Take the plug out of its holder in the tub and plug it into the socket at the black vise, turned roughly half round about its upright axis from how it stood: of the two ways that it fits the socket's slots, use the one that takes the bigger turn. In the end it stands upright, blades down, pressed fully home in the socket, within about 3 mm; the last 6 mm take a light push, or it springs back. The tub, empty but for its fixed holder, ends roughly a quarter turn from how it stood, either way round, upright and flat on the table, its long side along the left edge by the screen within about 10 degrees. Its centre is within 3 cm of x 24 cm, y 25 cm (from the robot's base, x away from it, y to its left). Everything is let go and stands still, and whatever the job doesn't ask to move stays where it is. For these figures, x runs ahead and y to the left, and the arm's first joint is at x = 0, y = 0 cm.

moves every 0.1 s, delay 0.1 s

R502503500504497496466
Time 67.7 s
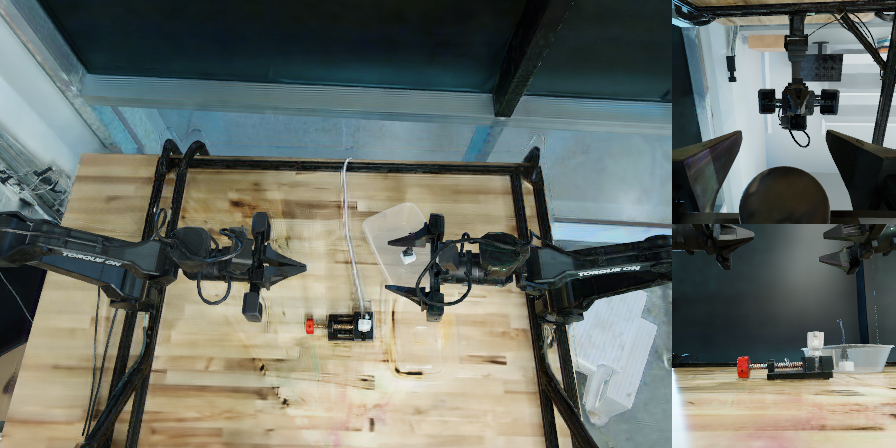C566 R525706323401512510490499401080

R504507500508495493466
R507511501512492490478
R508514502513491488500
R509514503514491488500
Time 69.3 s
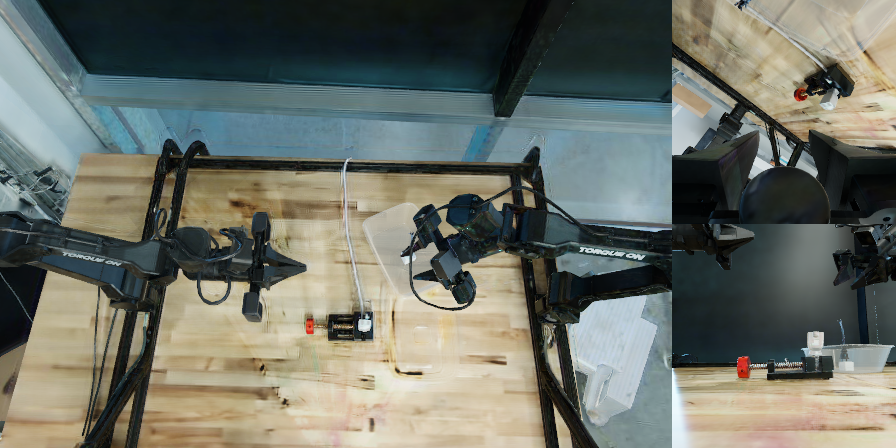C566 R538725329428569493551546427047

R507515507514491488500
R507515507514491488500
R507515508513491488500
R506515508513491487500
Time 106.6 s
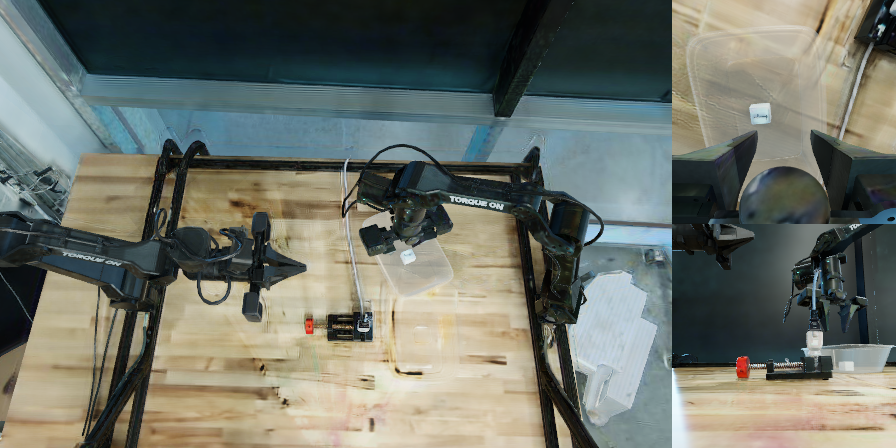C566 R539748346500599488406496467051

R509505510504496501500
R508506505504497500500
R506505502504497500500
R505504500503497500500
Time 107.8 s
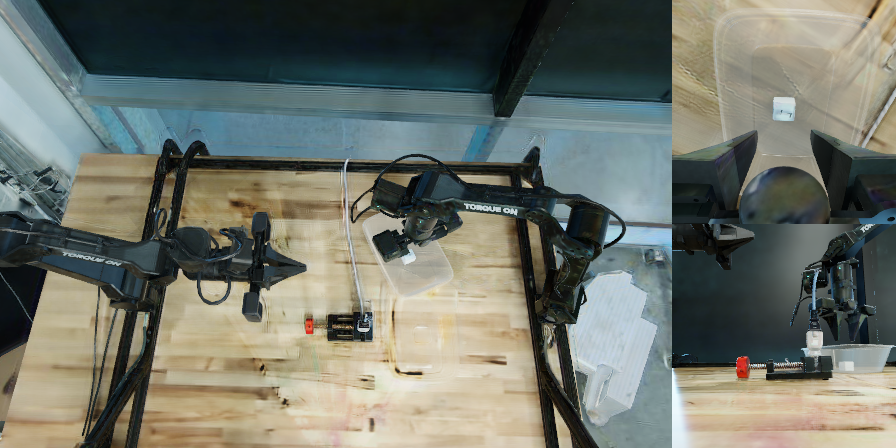C566 R546753349500600499410500457051

hold
R500514500
R499528500
R500534500
R500531500
R501519499
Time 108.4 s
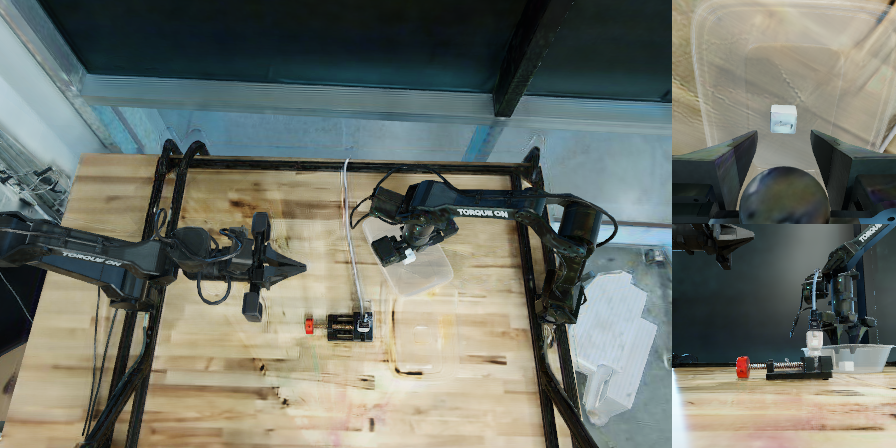C566 R546763349500600499410499457051

R500514499
R499514500
R501513500
R501508500
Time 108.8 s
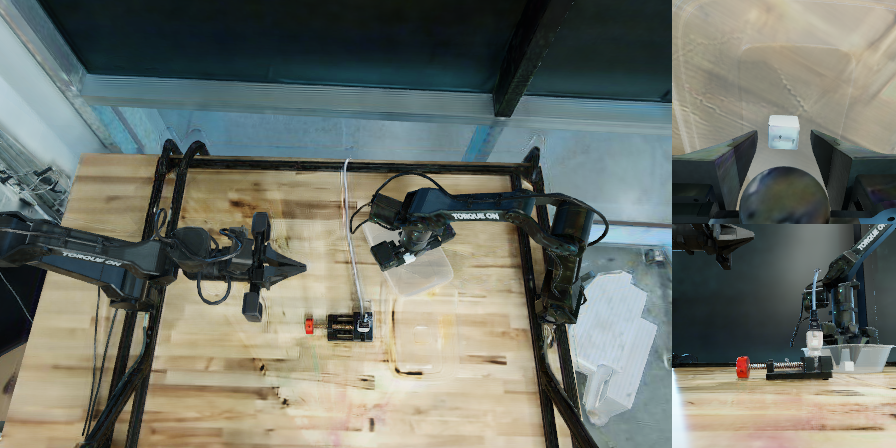C566 R546769349500600499410499457051

R501504499500499500460
R501502499500499500460
R501501499500500499462
R500500500500500499473
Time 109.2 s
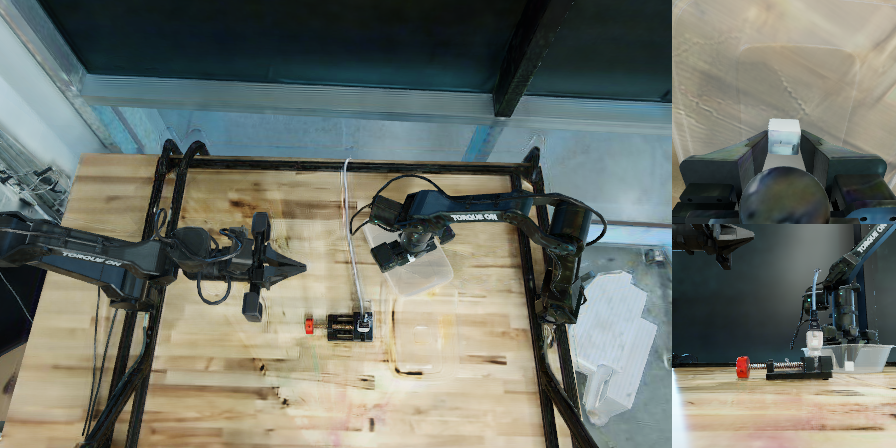C566 R546770349499600499410499456029

R500500500500500500473
R501501500500500500473
R501496500
R500491499
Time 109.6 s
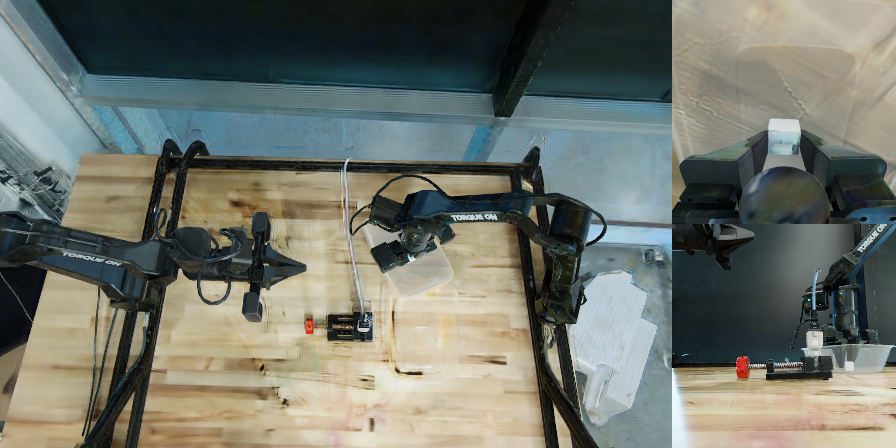C566 R546770349500600499410499456029

R502486500
R503482501
R502488500
R500495500
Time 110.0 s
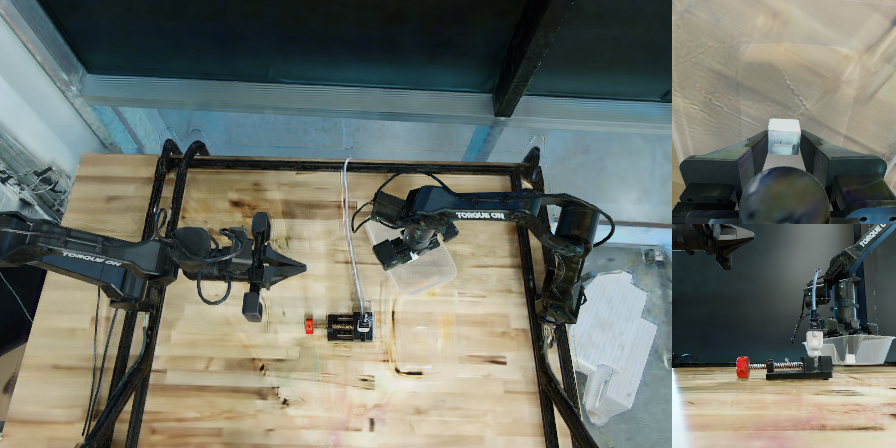C566 R547765349500600499410500456029

hold
hold
R508499490500494500490
R516498481500488500490
R519499472500486500490
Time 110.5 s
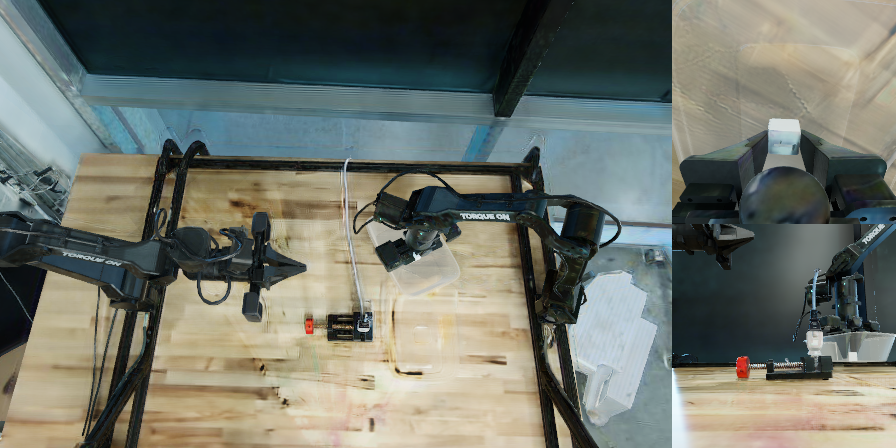C566 R549764347500600499412500452029

R518498469500487500490
R517498467500487500490
R511498480500491500490
R509498479500492500490
